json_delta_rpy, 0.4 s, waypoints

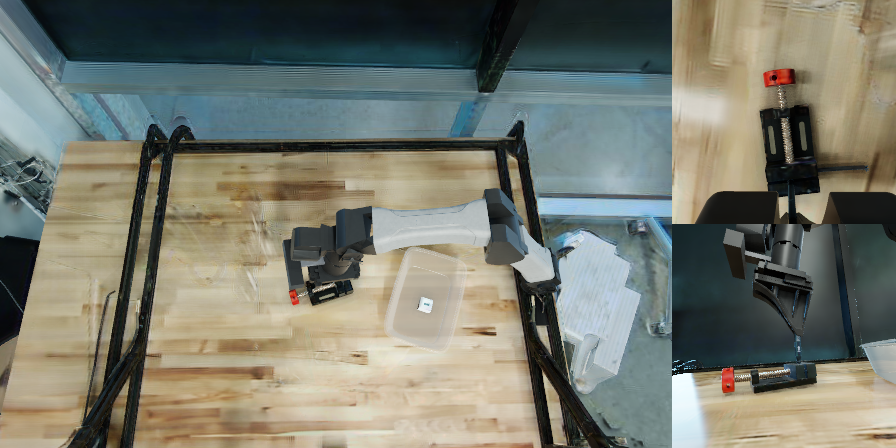R 436 0 95, 20 4 -98, 18 -98 0, 5. Camera 467 282 1073, -1 -38 -93, -100 1 1

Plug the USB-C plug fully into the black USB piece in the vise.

{"arm": {"position": {"x": 1.1, "y": 0.0, "z": -0.1}, "rotation": {"roll": 0.0, "pitch": 0.5, "yaw": 0.0}, "grip": 0.41}}
